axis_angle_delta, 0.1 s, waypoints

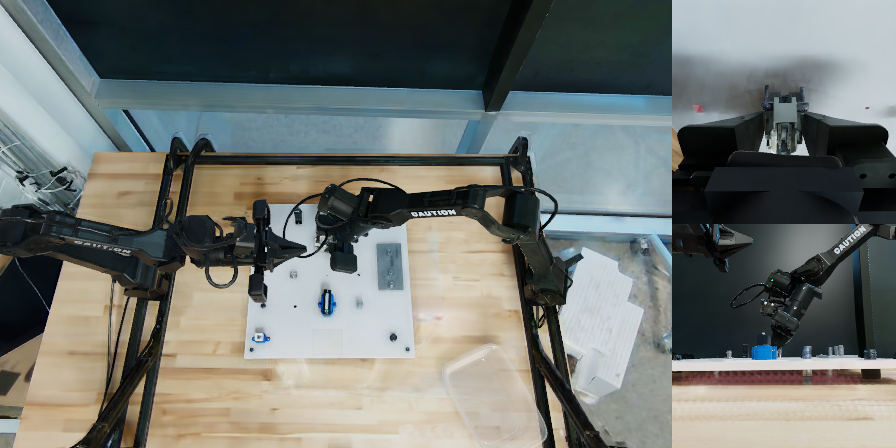R 497 -117 44, 51 1 -86, -2 100 1, 31. Camera 467 283 1053, 1 -41 -91, -100 0 -1

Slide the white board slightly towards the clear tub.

position: -2.2 -0.4 0.2; rotation: -0.07 -0.02 -1.00 3.2; gripper: 0.0
